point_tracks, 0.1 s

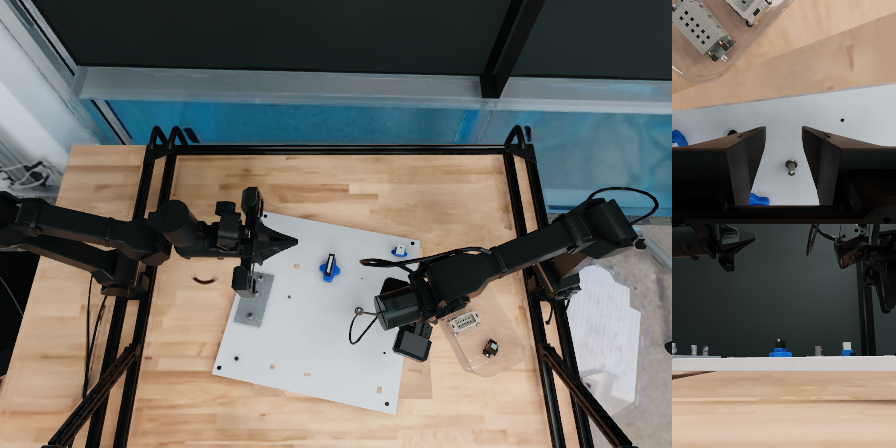R 157 182 921, -7 37 93, -35 86 -37, 29. Camera 1024, 0 -42 -91
0: (430.7, 303.0, 0.810)
1: (418.5, 304.4, 0.930)
2: (411.4, 327.7, 0.912)

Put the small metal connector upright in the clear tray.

0: (408.6, 297.5, 0.817)
1: (401.1, 299.5, 0.938)
2: (394.8, 325.3, 0.917)
